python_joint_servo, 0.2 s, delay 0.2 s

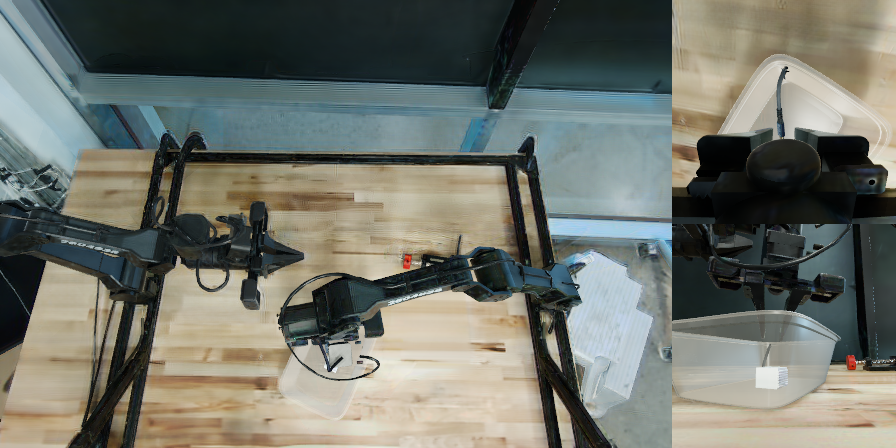R joints 12 138 124 -71 2 -87, 482 97 72, 11 0 -99, -98 -15 -11, 22. Camera 465 296 1044, 1 -42 -91, -100 -2 0
arm.servo_j([0.215, 2.401, 2.173, -1.241, 0.034, -1.511])
arm.gripper.move(0.022)

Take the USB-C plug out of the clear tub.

arm.servo_j([0.213, 2.438, 2.181, -1.214, 0.039, -1.546])
arm.gripper.move(0.021)
